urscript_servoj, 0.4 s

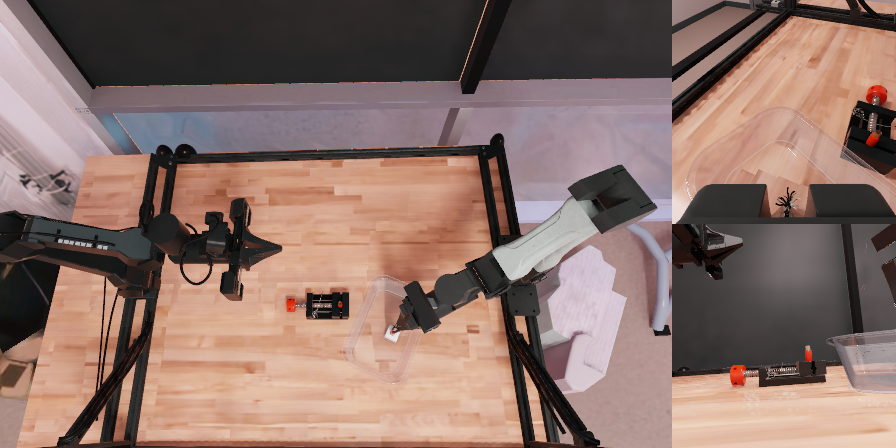R joints 24 74 19 25 0 0, 300 135 62, 79 36 -49, 41 -91 0, 3. Camera 427 323 1072, 1 -40 -92, -100 1 -1
servoj([0.4204, 1.2971, 0.3381, 0.4408, -0.0030, 0.0022])
rq_move(245)

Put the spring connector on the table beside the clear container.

servoj([0.4158, 1.1232, 0.5093, 0.0466, 0.0111, 0.0158])
rq_move(255)
